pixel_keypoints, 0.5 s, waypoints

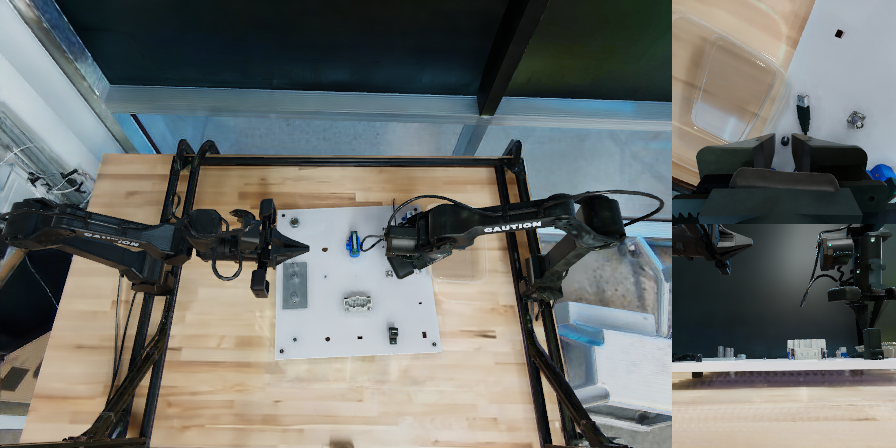R 209 72 997, 5 21 98, -90 43 -4, 15. Camera 1033, -1 -43 -90

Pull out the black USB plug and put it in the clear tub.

R565537530583545514567560522
